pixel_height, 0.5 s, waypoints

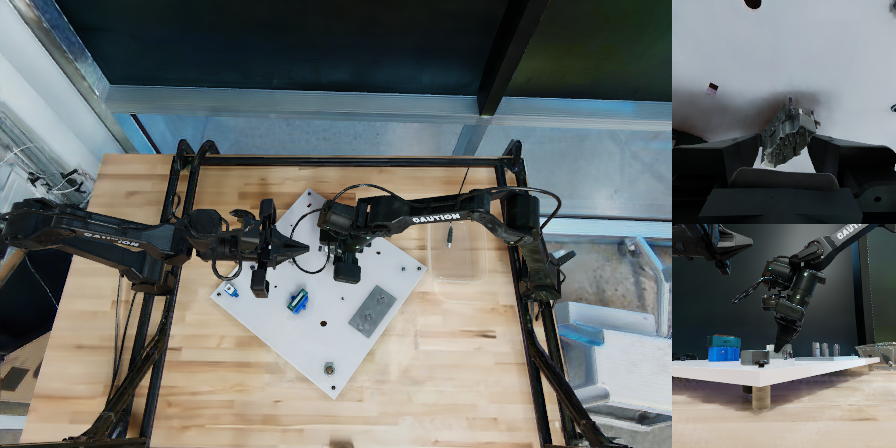R -3 979 381, -39 92 1, -6 -1 -100, 44. Camera 1033, -1 90 43, 100 1 0

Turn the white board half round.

R336250056500474501456
